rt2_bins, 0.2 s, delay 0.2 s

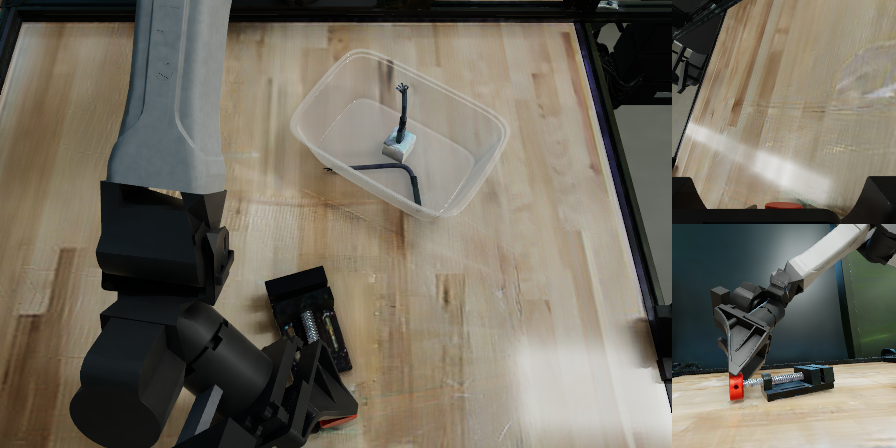R 533 39 31, 47 65 -60, 24 -75 -61, 42. Camera 628 43 584, -45 0 -89, 0 100 0

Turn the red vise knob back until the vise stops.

0 128 128 128 128 127 128 110
